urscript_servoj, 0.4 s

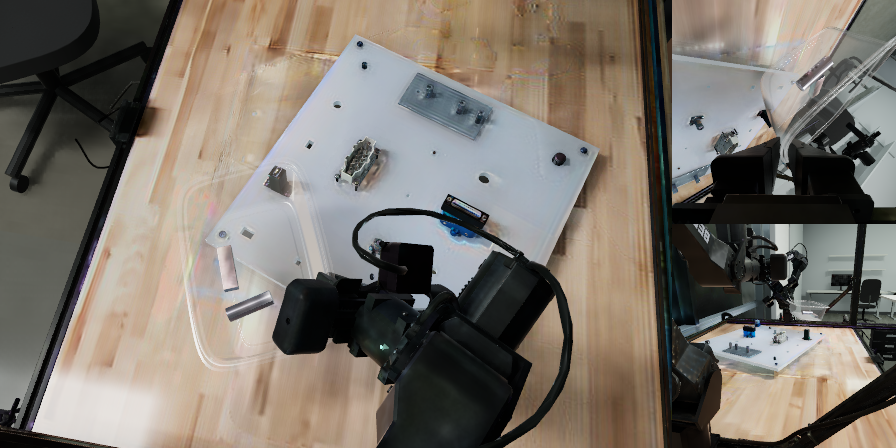R joints -27 57 36 -51 -54 -23, 221 44 156, 53 64 -56, -29 75 59, 7. Camera 50 10 708, 39 6 -92, 17 -99 1
servoj([-0.4770, 0.9897, 0.6268, -0.8916, -0.9490, -0.4005])
rq_move(234)

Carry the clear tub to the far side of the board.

servoj([-0.3330, 0.9633, 0.5797, -0.5518, -0.8462, -0.0203])
rq_move(255)
